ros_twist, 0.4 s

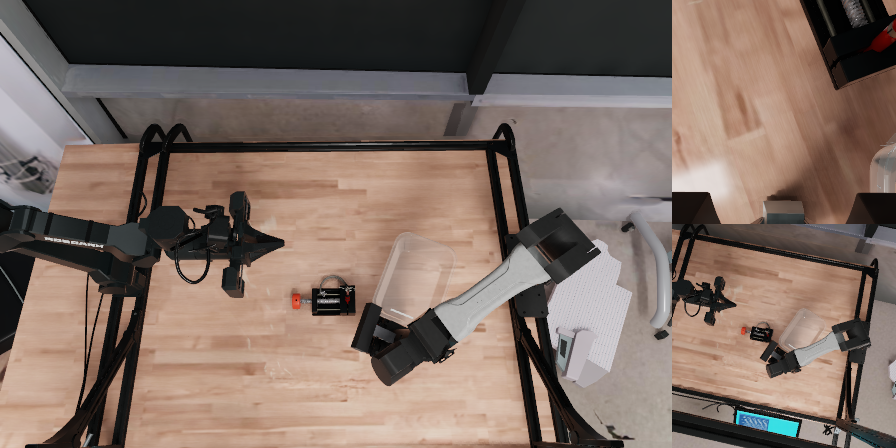R 314 169 25, 36 -17 -92, -36 -93 3, 26. Camera 450 315 1068, -1 -40 -92, -100 1 0

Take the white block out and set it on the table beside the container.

twist: {linear: {x: 0.000, y: 0.001, z: -0.006}, angular: {x: 0.00, y: 0.01, z: 0.00}}
gripper: {position: 0.000}
